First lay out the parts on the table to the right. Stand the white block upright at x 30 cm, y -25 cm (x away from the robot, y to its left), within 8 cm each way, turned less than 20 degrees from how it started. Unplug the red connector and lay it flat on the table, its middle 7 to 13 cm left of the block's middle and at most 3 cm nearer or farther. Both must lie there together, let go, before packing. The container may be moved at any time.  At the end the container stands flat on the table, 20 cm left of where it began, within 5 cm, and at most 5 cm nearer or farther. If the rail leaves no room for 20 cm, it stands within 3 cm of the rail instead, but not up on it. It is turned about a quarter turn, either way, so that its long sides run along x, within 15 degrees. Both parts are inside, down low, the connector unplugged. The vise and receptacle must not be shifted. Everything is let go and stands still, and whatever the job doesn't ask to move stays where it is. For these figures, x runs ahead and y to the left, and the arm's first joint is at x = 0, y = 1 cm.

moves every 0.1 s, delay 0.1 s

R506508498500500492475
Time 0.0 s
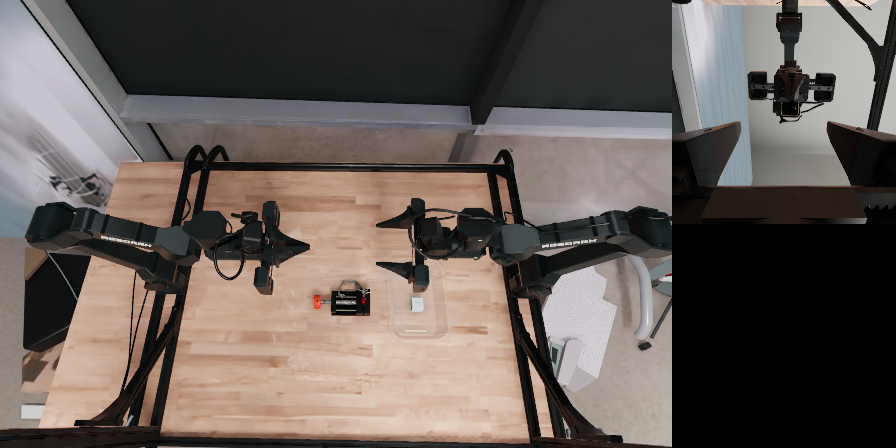C564 R517694330400508506495504400080

R513517495500500483475
R519522493500500476485
R522528493500500471500
R523527492500499471500
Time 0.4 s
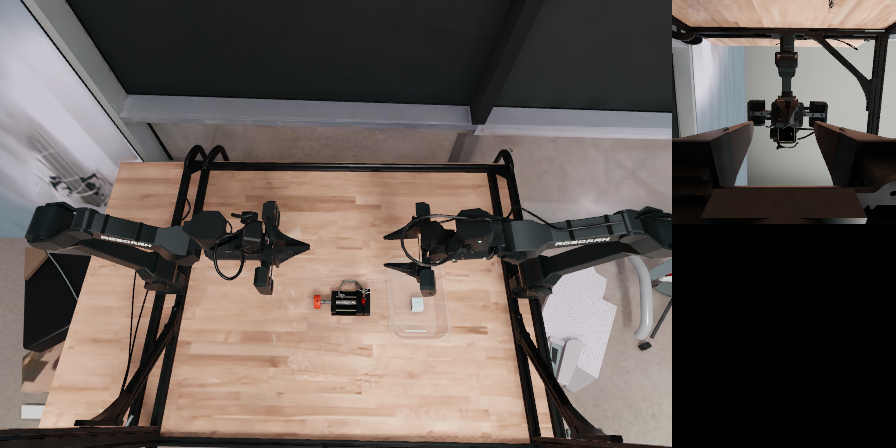C564 R522700327406532505496505400056

R523529492500499470500
R523528492500500470500
R524528493501500470500
R524528492501500471500
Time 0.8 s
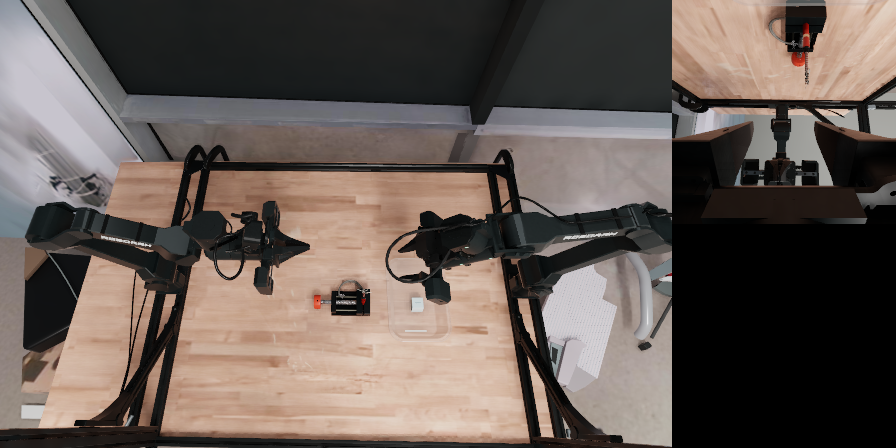C564 R532711324426568504499504400056

R524528492500500471500
R524527492500500470500
R525527492500499470500
R525527491500499470500
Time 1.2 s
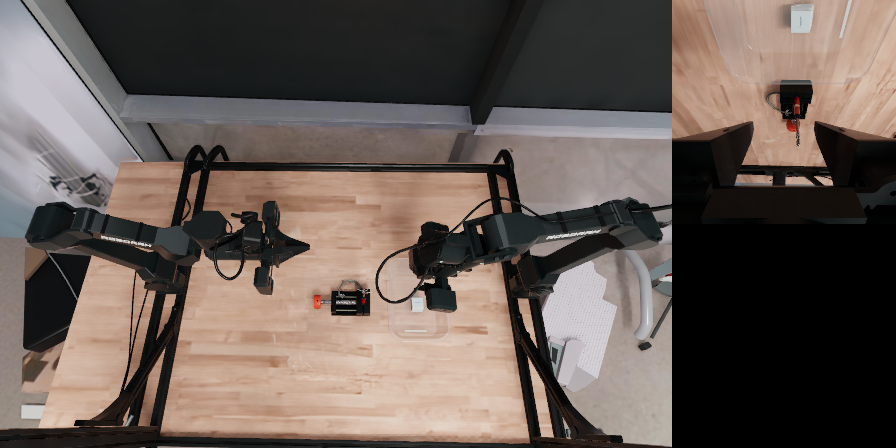C564 R542722321459591504501504400056

R525526491500500470500
R520521494500500476500
R515517495500500482500
R507508497500500491500
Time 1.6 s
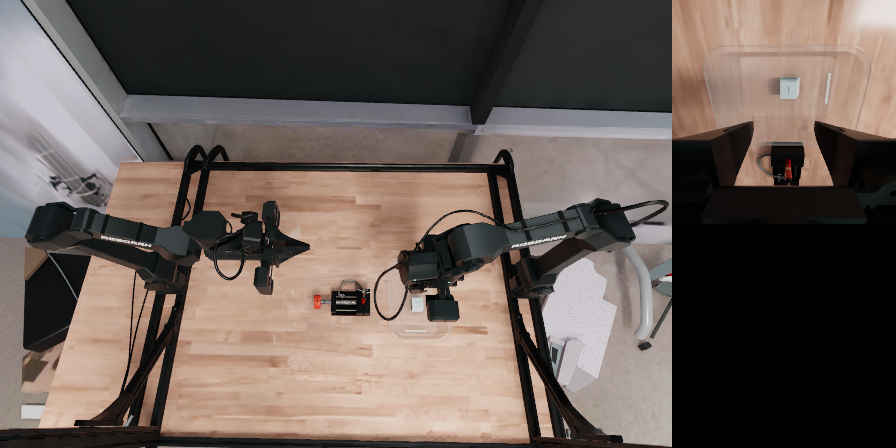C564 R551731317495600503502503400056

R503503499500500497500
hold
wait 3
R499509499
R497518498
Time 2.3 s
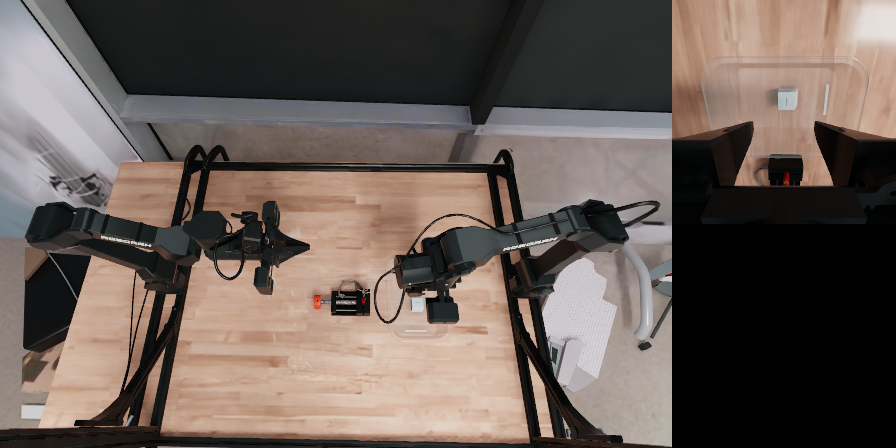C564 R553733317500600503503503400056

R495532497
R492541496500500499500
R493543496
R495539497
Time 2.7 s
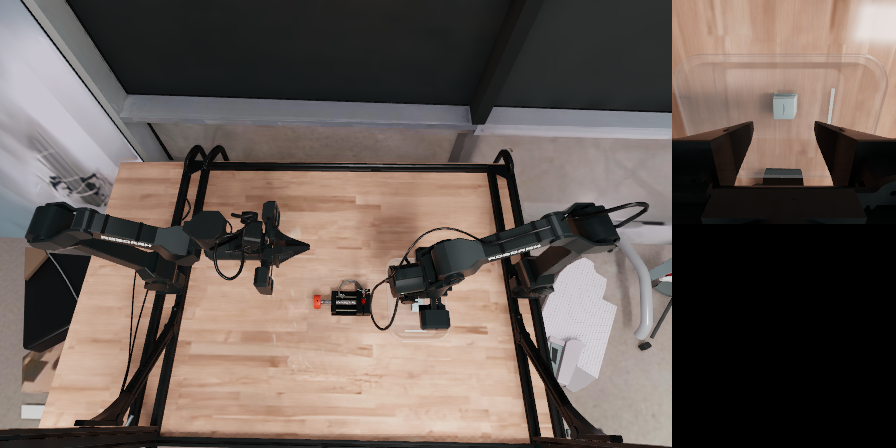C564 R550746315500600503503503400056

R498533498
R500528499
R500521500
R500516500
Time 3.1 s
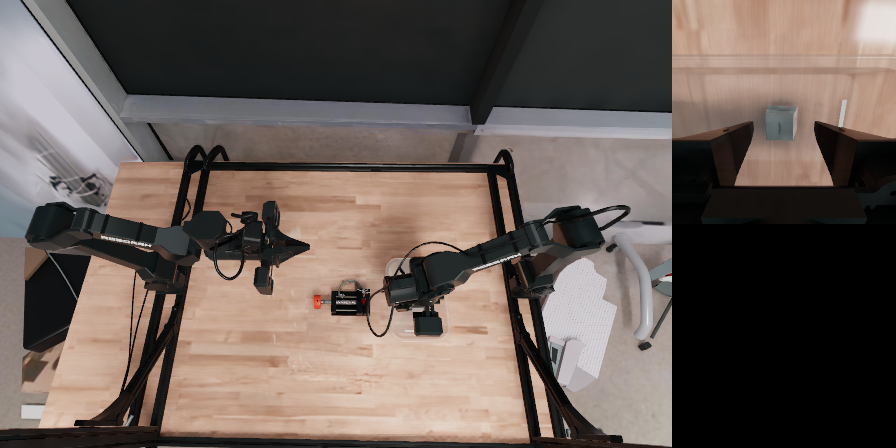C564 R550758315501600503503503400056

R500508500
R501503500
hold
hold
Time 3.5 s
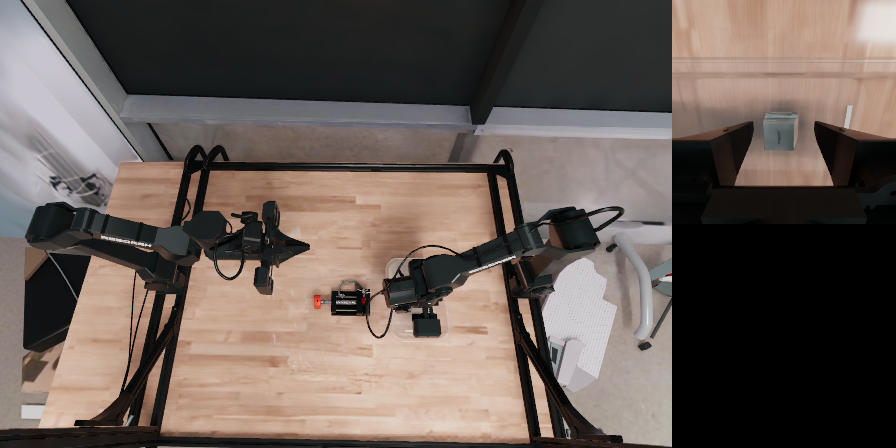C564 R550761315501600503503503400056

R500500501499501500462
R500500501499501500462
R500500500500500500475
R500501500500499500490
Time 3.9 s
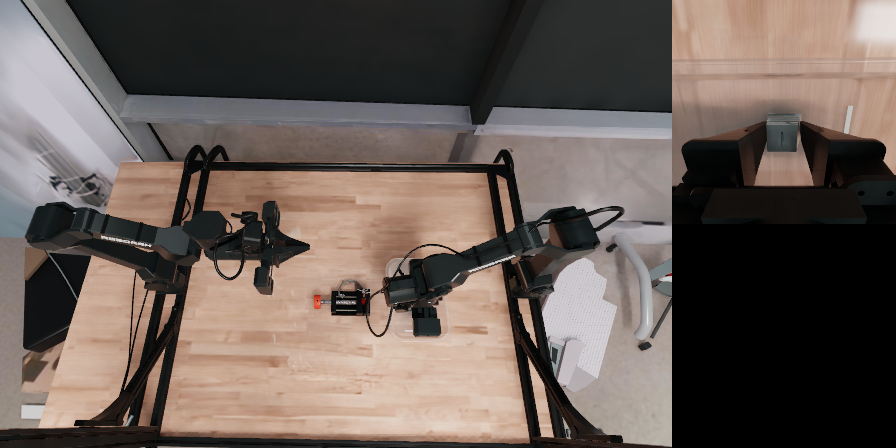C564 R550761315501600502502502400029

R500500500500500500490
R500501501500500500490
hold
hold
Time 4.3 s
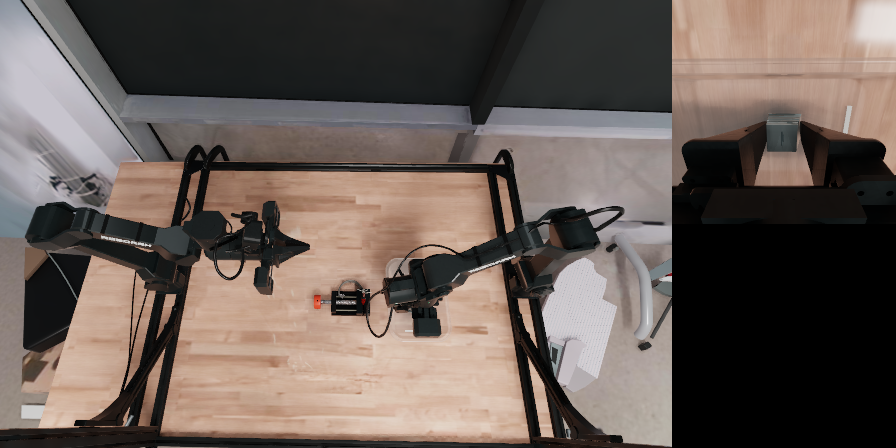C564 R550761315501600502502502400029

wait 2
R501488500
R500476499
R498458501
R499447503
R497456526
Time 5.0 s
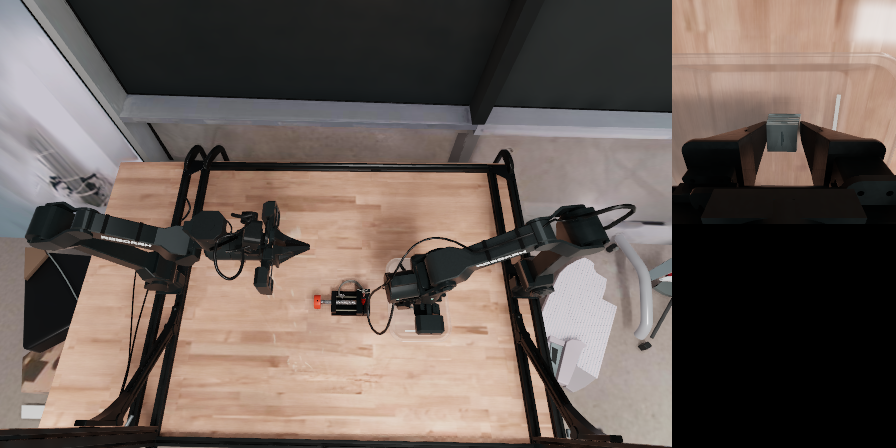C564 R550750315501600502502502400029

R496472548
R495489562
R494496565501500500490
R495501567
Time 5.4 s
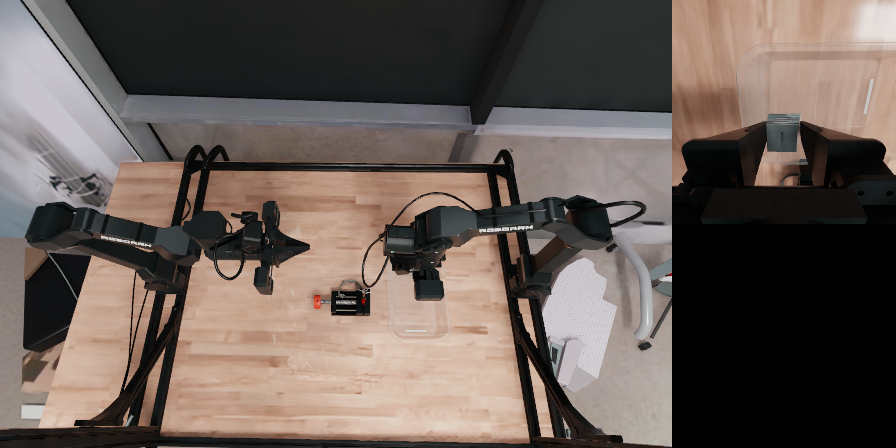C564 R548740334501600501502501400029

R494501566
R495501566
R495500567501500501490
R495501567
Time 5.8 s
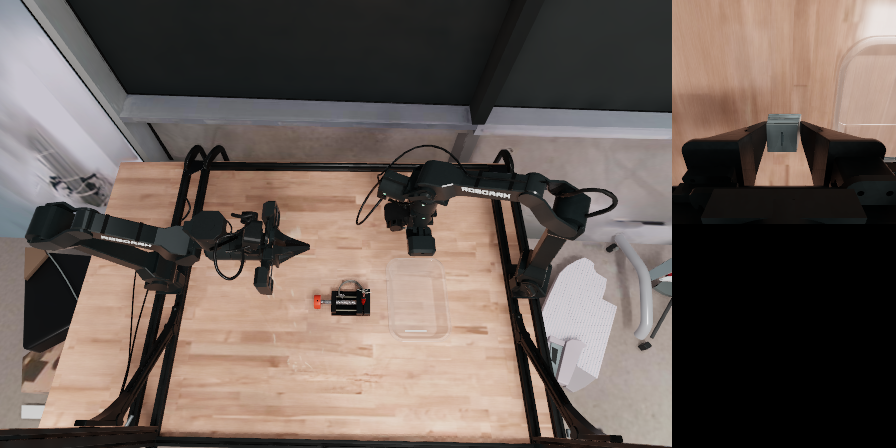C564 R547741361501600501502501400029

R494501566
R495505562
R495509558
R497523538
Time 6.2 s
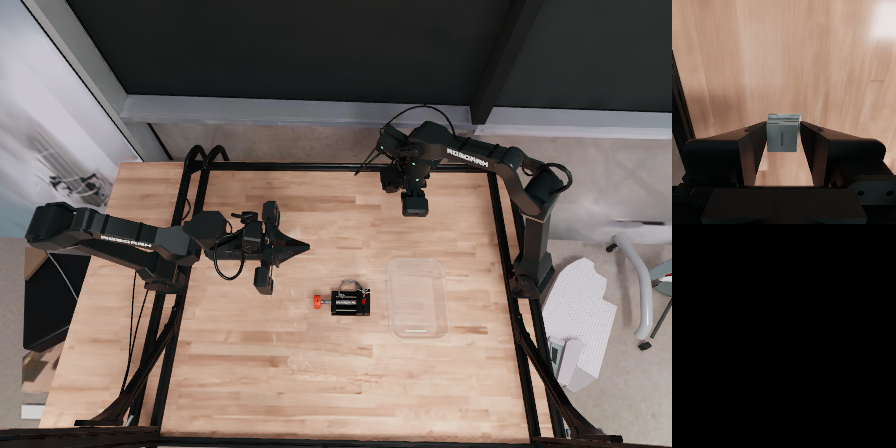C564 R546743386501600501501501400029

R499534520
R500538505
R500535502
R499524500
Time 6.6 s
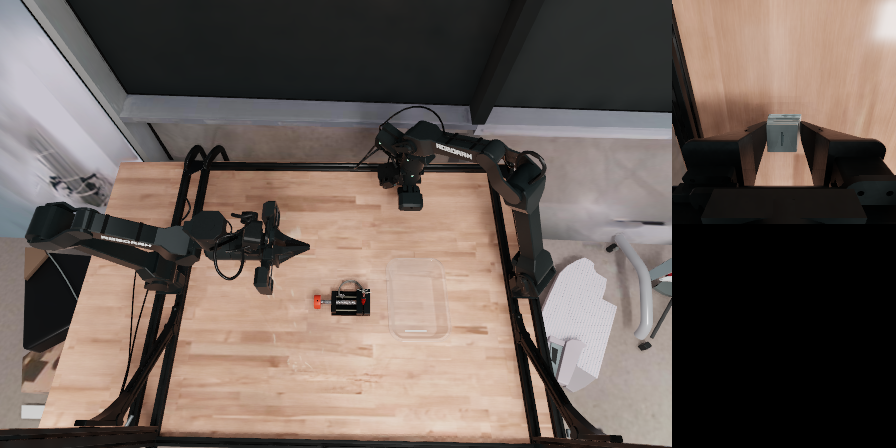C564 R546756394501600500502500400029

R500517500
R500507500
R500503500
R499500500501500500518
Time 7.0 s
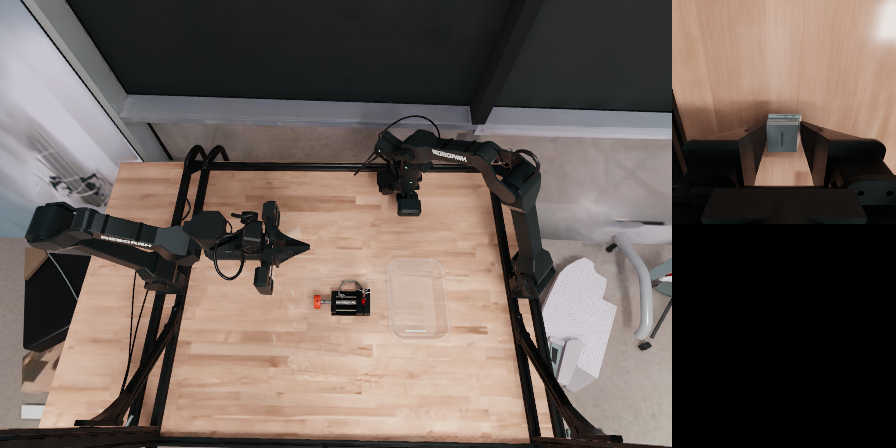C564 R546762393501600500502500400029

R499499501501500500518
R500500500500500500514
hold
hold
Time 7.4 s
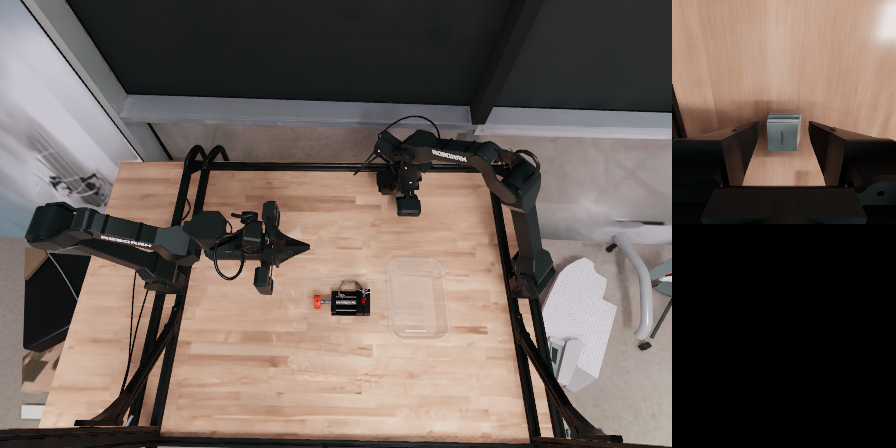C564 R546762393501600501502501400046

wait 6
R500488500
R500476500
R500461496
R502454491
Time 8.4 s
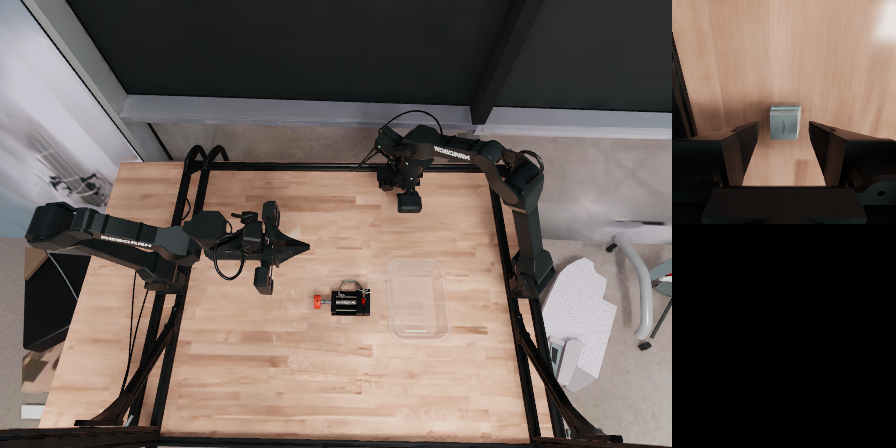C564 R546756393501600501502501400046

R507465476499512502500
R511481463496525503500
R515495452494531503500
R516498447495531504500
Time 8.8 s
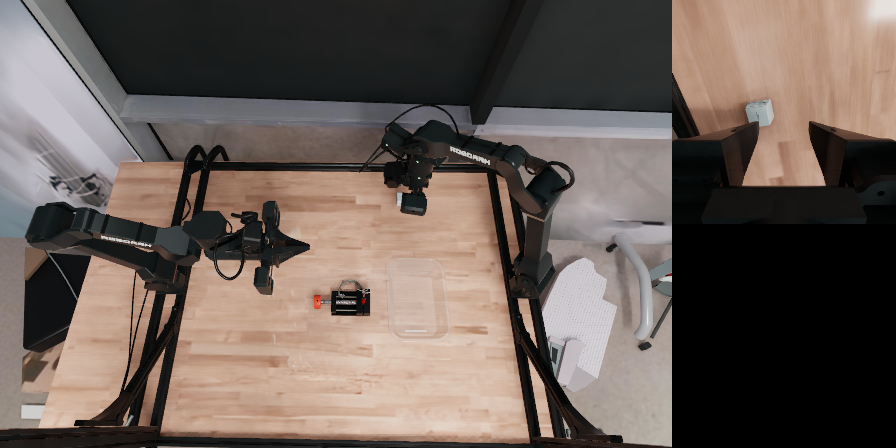C564 R549744382499600499480498402046

R517501446495531504500
R516501445495531504500
R516501446495531504500
R516500445495531504500
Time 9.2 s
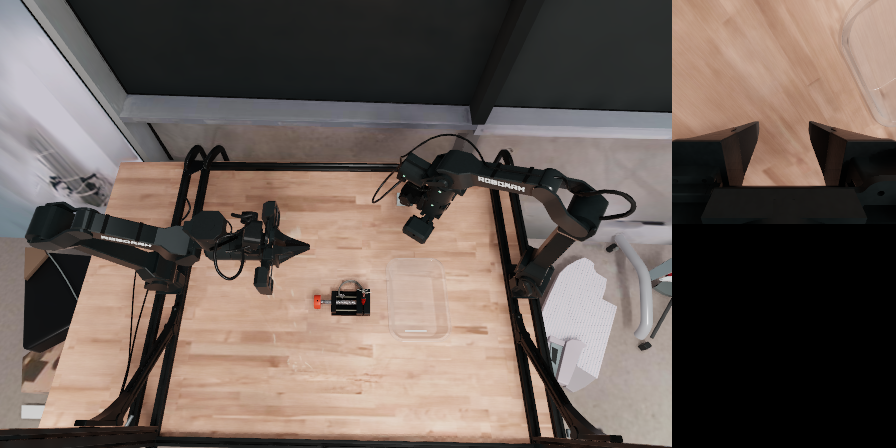C564 R555743360492600496441492419046

R516500446495531504500
R516500446495531504500
R517502446495531503500
R517501446495531504500
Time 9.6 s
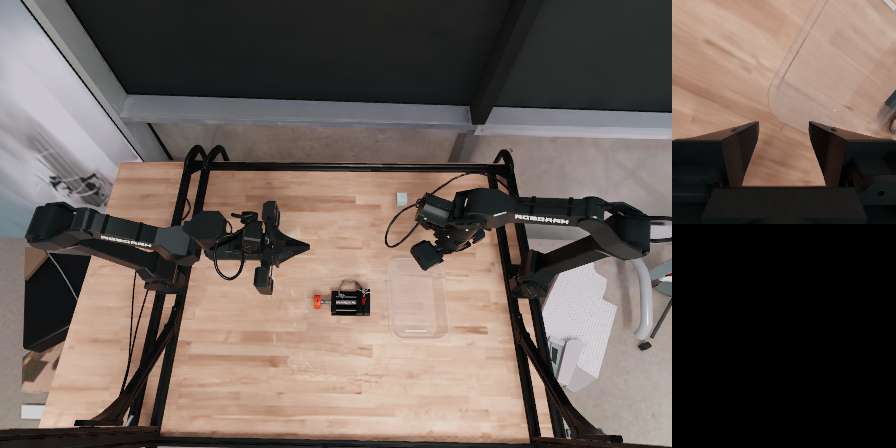C564 R560743338485599495414484452046

R516501450495529504500
R514501454495527504500
R510500468497519502500
R506499480498512502500
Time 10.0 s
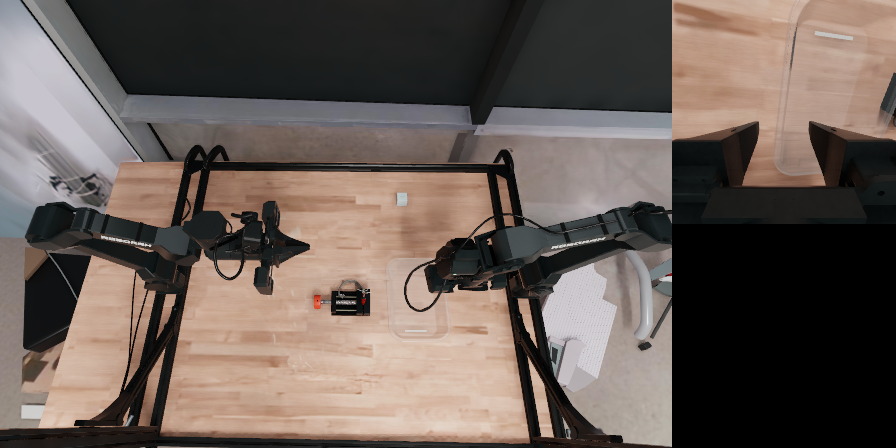C564 R566743319479598498403478489046

R502499491499505501500
R501500497
hold
hold
